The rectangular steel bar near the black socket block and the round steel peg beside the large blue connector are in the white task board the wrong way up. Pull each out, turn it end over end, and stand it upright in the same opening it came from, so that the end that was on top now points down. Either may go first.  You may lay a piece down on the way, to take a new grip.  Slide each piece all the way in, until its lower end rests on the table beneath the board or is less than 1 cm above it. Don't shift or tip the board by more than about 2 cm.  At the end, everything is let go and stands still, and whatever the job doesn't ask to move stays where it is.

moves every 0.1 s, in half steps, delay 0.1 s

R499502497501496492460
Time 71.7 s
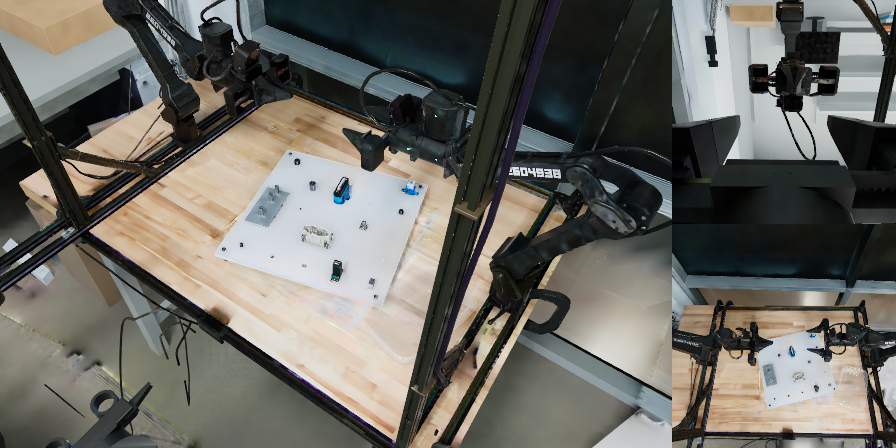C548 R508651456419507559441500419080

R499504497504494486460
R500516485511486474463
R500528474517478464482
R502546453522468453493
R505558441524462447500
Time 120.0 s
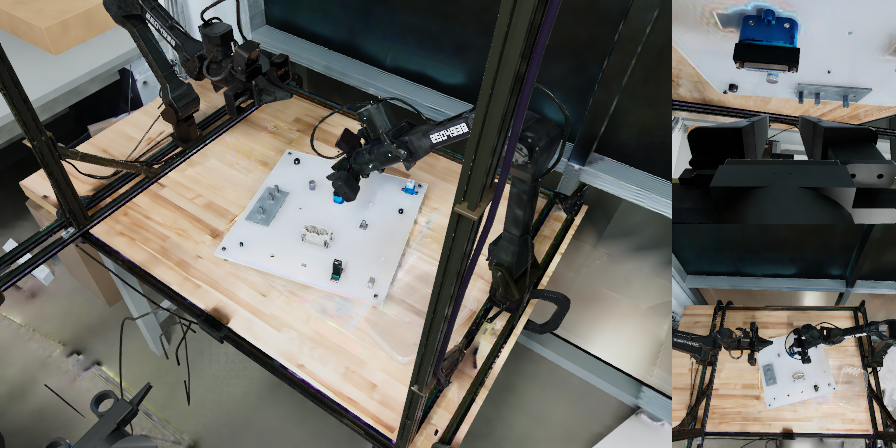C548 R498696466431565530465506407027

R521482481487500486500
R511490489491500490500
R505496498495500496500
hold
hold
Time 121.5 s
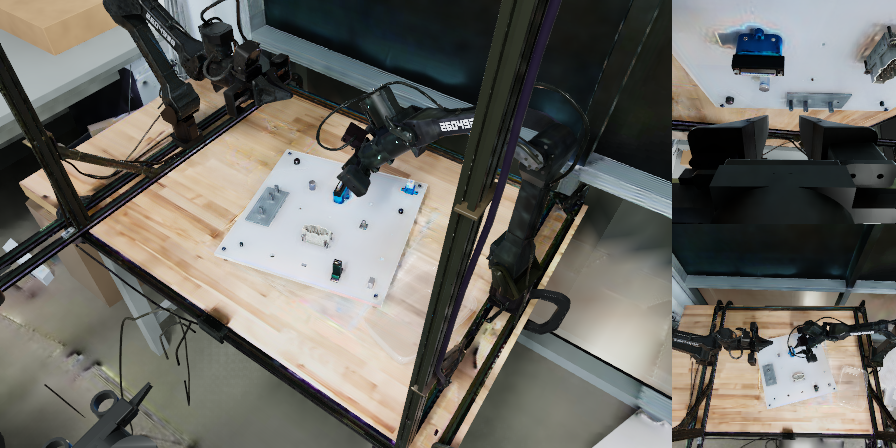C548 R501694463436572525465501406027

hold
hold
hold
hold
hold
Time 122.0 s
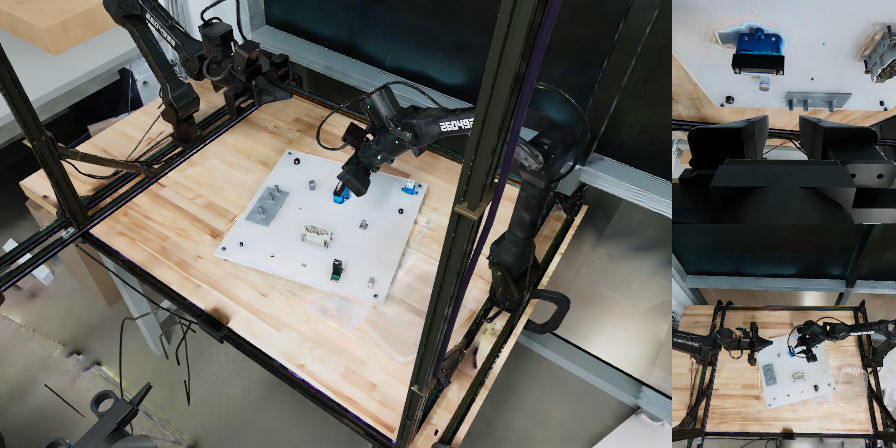C548 R501694463436572525465501406027

done
